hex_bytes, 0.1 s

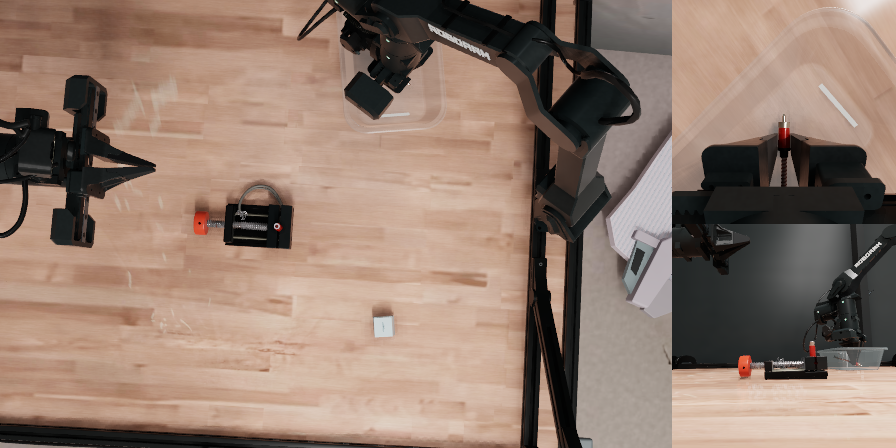R 94 1030 304, 6 100 -5, -63 0 -78, 10. Camera 1054, 0 100 8, 100 0 0

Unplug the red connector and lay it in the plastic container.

7FE7FA80F800800800FFF
